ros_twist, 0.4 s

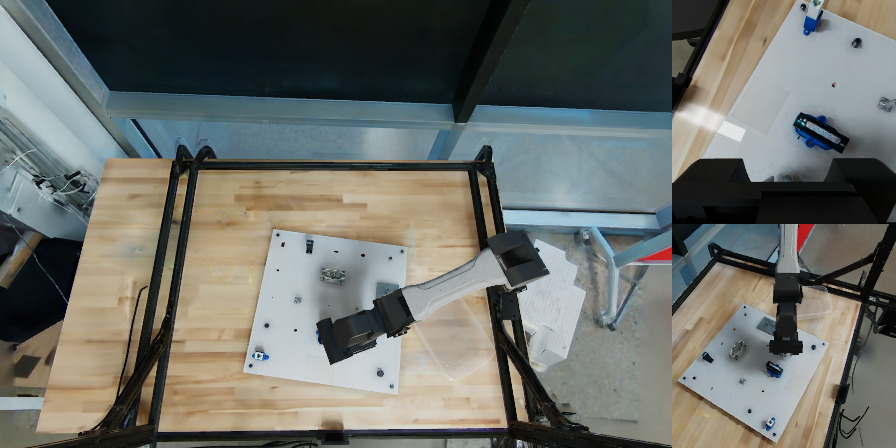R 410 148 47, 43 16 -89, 34 -94 0, 28. Camera 482 261 1052, -3 -39 -92, -100 1 3

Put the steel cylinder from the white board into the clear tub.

twist: {linear: {x: 0.000, y: -0.001, z: 0.021}, angular: {x: -0.01, y: -0.01, z: -0.01}}
gripper: {position: 0.000}
